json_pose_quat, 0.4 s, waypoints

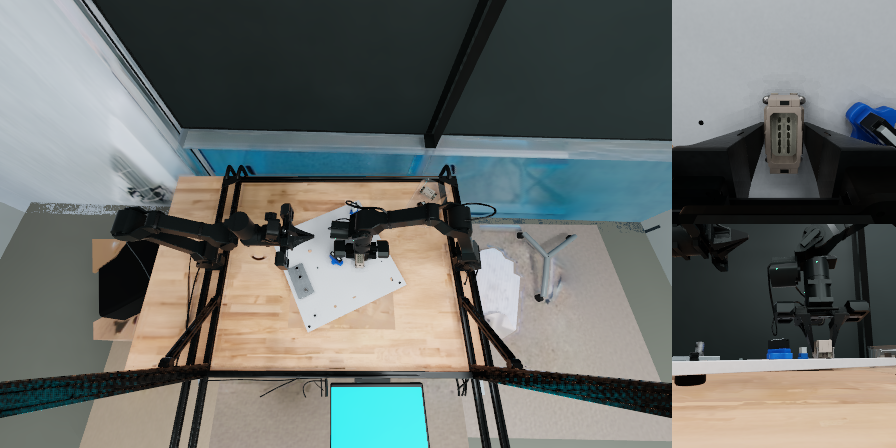R 384 2 55, 0 18 -98, 100 0 0, 33. Camera 459 307 1025, 1 -42 -91, -100 -2 -1
{"arm": {"position": [0.384, 0.002, 0.055], "rotation": [0.065, -0.705, -0.704, -0.065], "gripper": 0.033}}

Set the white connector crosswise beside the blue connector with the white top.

{"arm": {"position": [0.384, 0.001, 0.054], "rotation": [0.065, -0.704, -0.704, -0.065], "gripper": 0.048}}
